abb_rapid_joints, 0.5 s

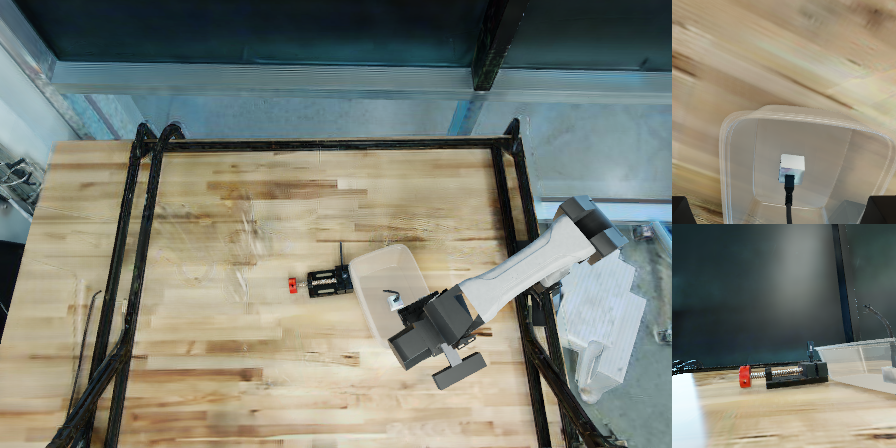R joints 30 98 77 -73 11 -86, 286 77 118, 3 -20 -98, 90 43 -6, 36. Camera 440 313 1065, 0 -40 -92, -100 1 0
MoveAbsJ [29.8,97.8,76.7,-73.0,11.0,-85.6], vmax, fine, tool0;
g_MoveTo 36.5;

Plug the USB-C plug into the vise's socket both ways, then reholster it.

MoveAbsJ [30.8,96.1,77.4,-73.0,11.0,-84.8], vmax, fine, tool0;
g_MoveTo 36.1;
